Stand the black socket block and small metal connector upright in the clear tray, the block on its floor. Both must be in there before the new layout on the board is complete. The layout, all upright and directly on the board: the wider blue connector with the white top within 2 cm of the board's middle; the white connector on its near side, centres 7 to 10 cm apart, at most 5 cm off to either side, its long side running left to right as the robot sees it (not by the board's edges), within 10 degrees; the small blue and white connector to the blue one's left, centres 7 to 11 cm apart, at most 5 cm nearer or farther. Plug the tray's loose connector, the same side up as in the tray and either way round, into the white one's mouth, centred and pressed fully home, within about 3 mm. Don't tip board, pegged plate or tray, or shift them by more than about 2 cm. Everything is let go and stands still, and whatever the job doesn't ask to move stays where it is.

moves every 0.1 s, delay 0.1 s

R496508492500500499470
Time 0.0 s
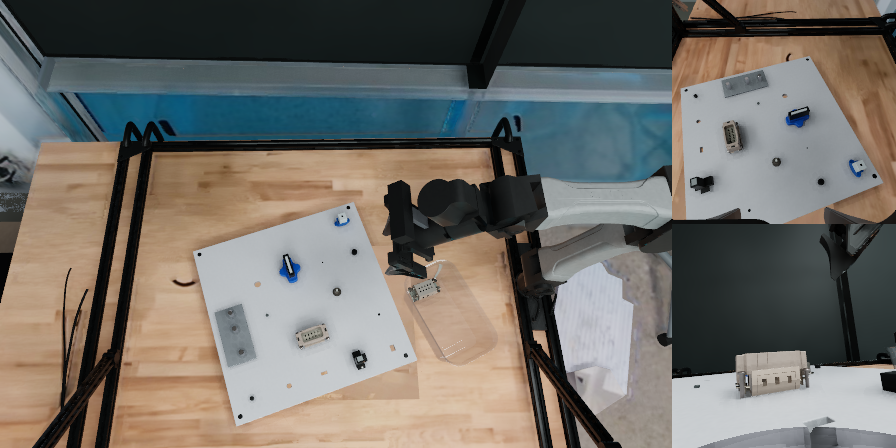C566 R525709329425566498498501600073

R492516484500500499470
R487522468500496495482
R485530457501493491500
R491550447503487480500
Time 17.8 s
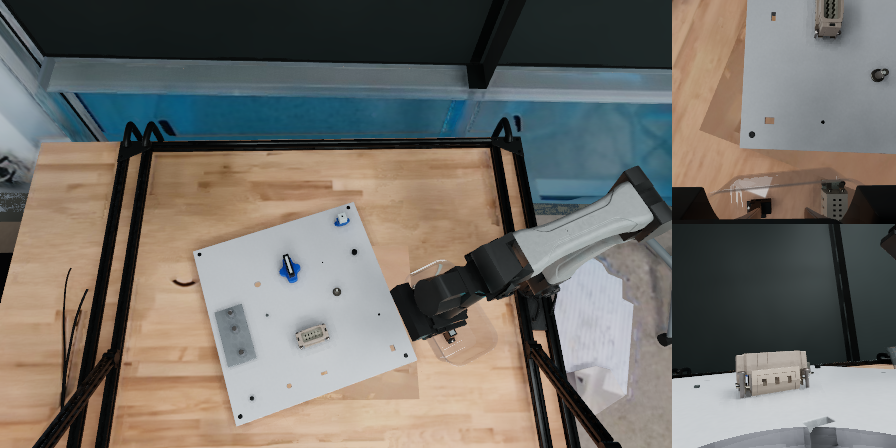C566 R547738308465593487464500593038

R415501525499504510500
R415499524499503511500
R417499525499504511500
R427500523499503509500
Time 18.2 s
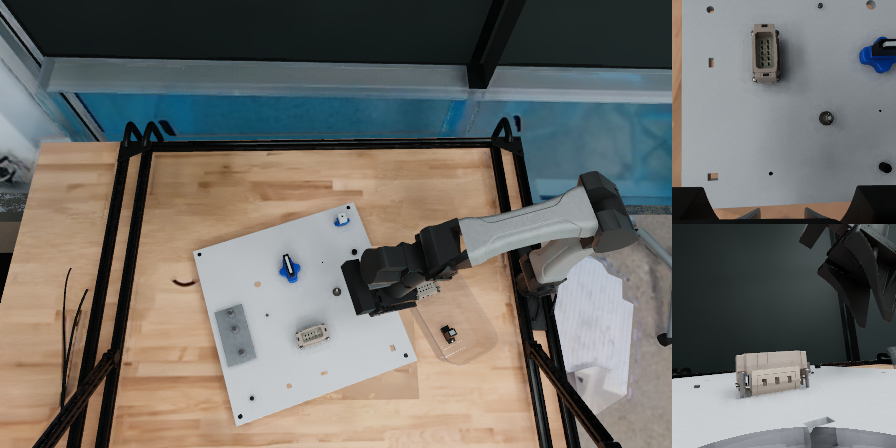C566 R526740318461591490471498596038

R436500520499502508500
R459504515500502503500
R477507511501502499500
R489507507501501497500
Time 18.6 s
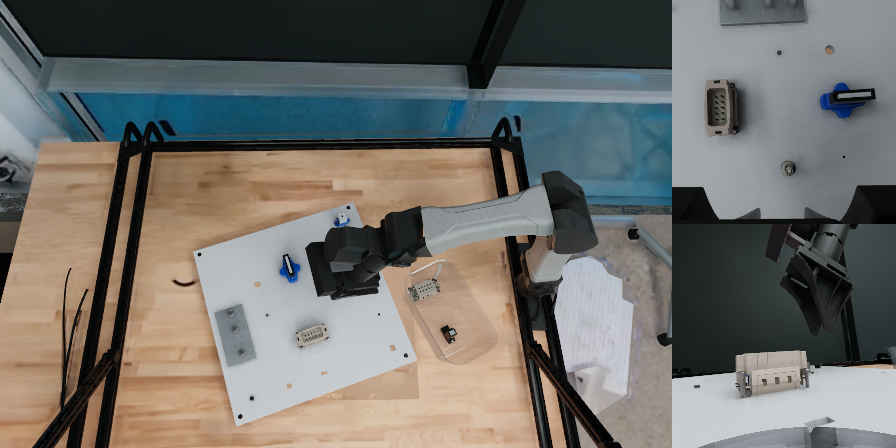C566 R510741324456589491474497597038

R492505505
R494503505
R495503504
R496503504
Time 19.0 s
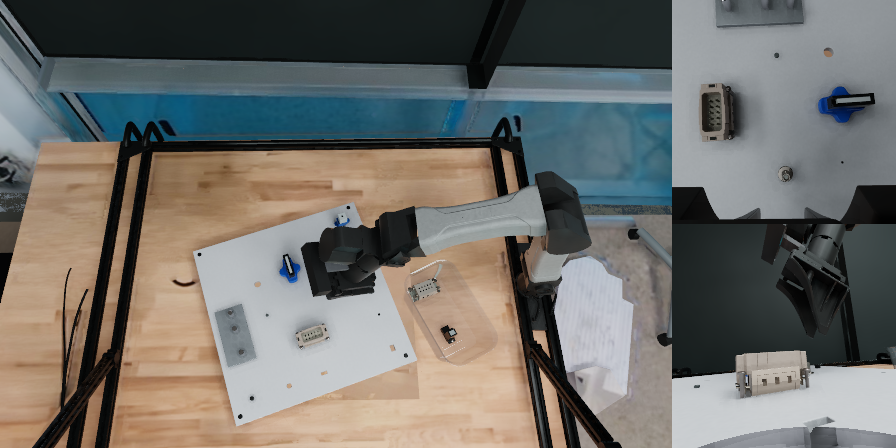C566 R509742324456590491474497596038

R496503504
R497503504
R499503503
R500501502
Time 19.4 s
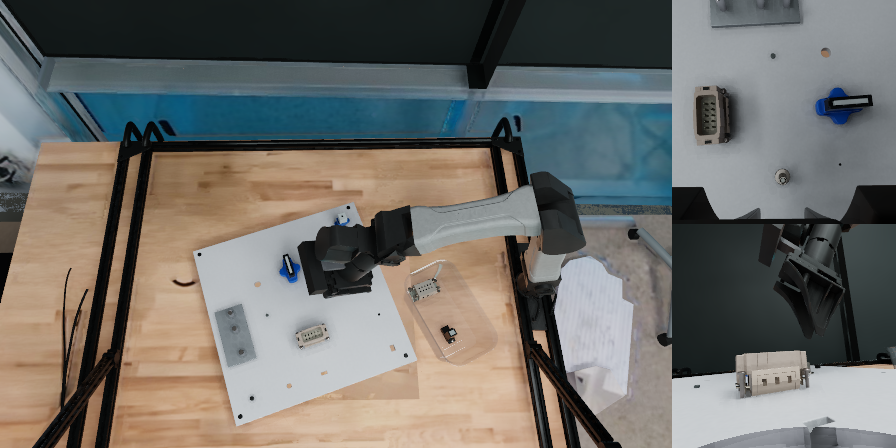C566 R508742325458590492475497597038

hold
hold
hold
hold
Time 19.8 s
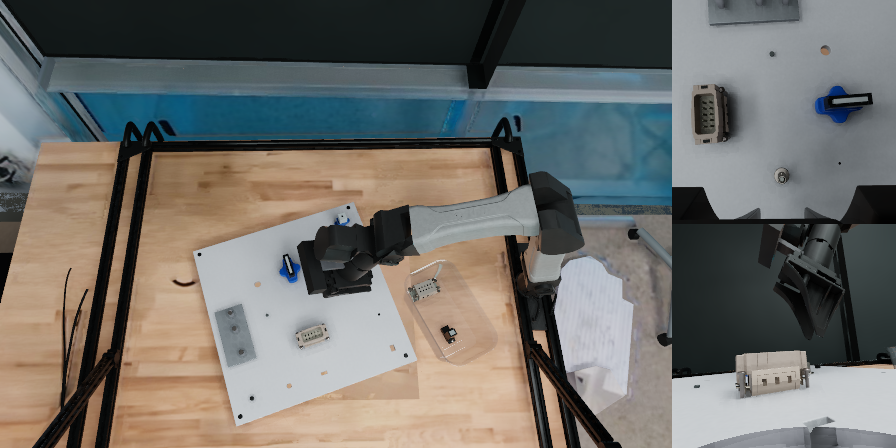C566 R508742325458591492475497597038

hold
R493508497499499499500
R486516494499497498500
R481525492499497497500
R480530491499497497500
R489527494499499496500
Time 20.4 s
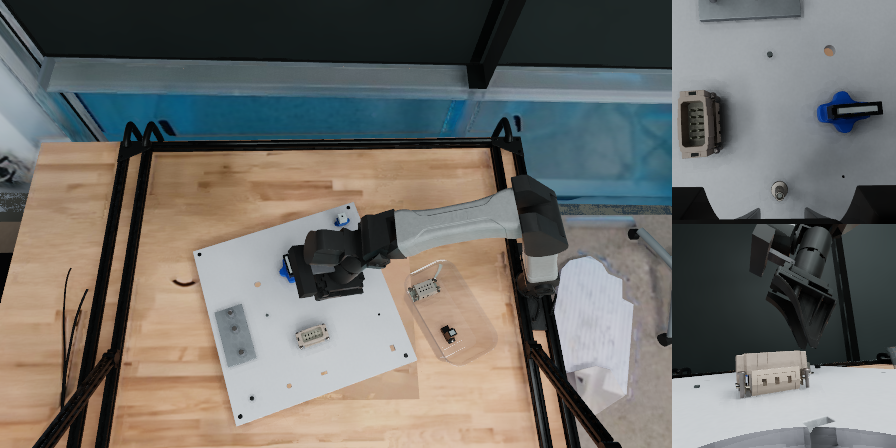C566 R504748325462592492474498596038

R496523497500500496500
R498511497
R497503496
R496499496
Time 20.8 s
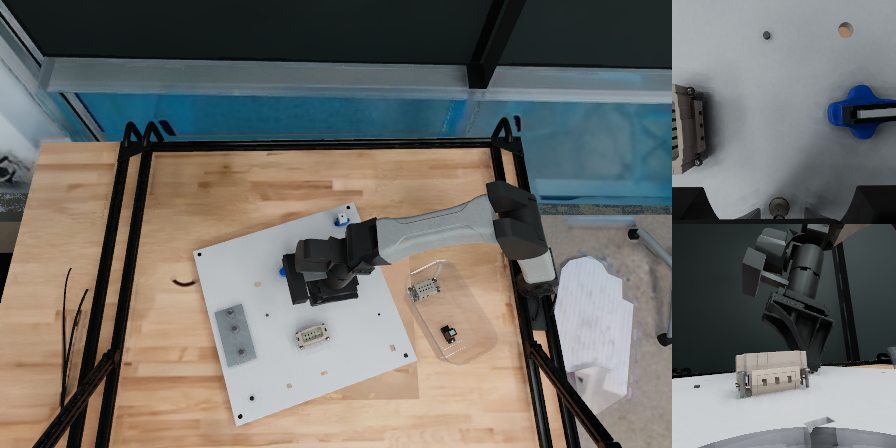C566 R504756325469595492473499596038

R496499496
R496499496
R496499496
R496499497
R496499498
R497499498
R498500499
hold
